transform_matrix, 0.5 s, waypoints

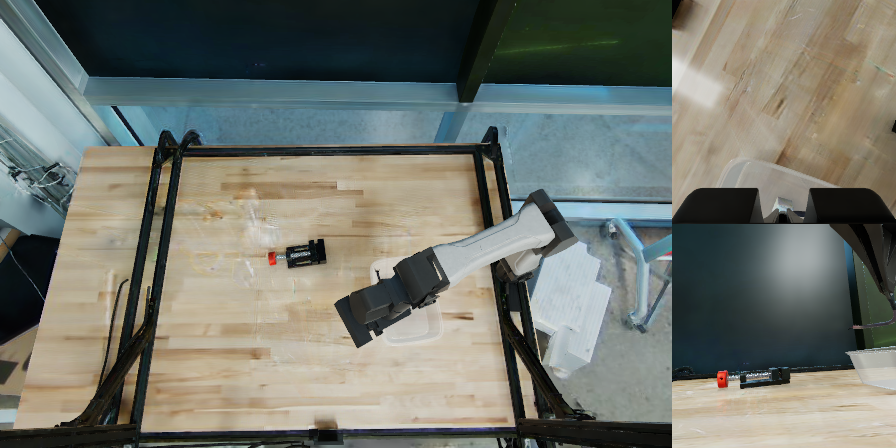R 329 119 143, 26 6 -96, 47 -88 7, 5. Camera 445 322 1072, -1 -40 -92, -100 1 0
matrix: 0.845 0.467 0.262 0.329 0.467 -0.882 0.065 0.119 0.261 0.068 -0.963 0.143; gripper: 0.005

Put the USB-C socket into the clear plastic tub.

matrix: 0.864 0.473 0.175 0.310 0.481 -0.877 -0.003 0.127 0.152 0.086 -0.985 0.131; gripper: 0.000
